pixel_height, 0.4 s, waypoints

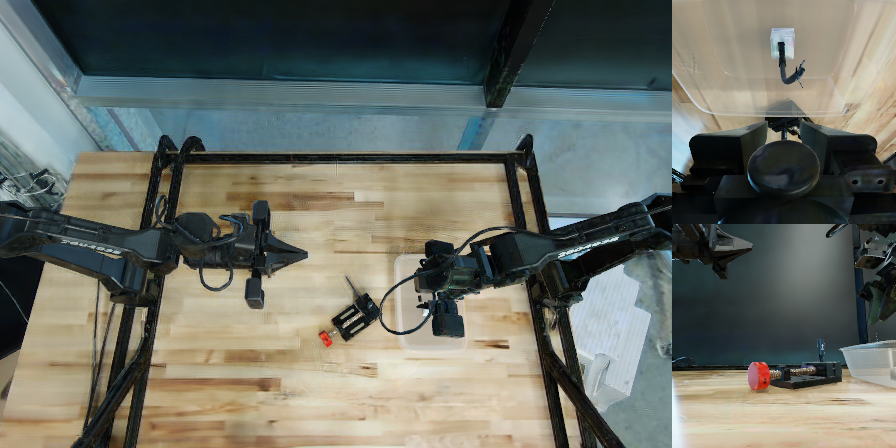R 177 916 268, -47 88 0, 1 0 -100, 33. Camera 1027, 0 90 43, 100 0 0

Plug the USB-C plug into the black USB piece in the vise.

R422299102500500492499
